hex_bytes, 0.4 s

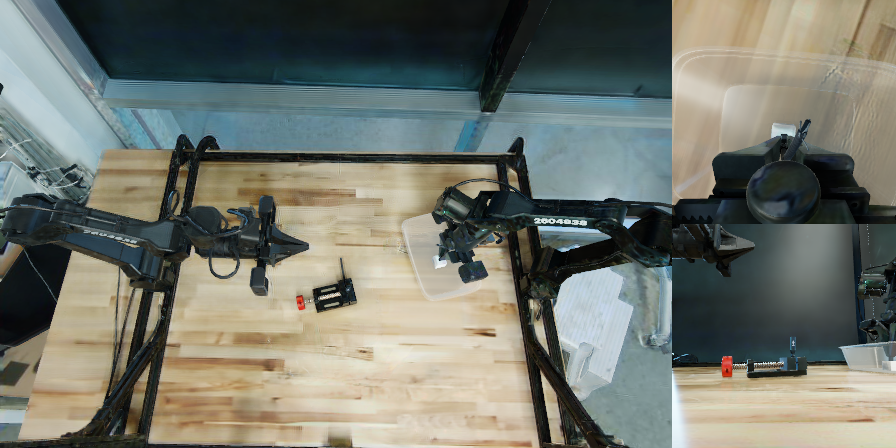R 252 984 361, -30 95 -10, -31 0 95, 7. Camera 1029, -1 91 42, 100 1 0

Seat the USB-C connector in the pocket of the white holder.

8397FF794800800800FFF
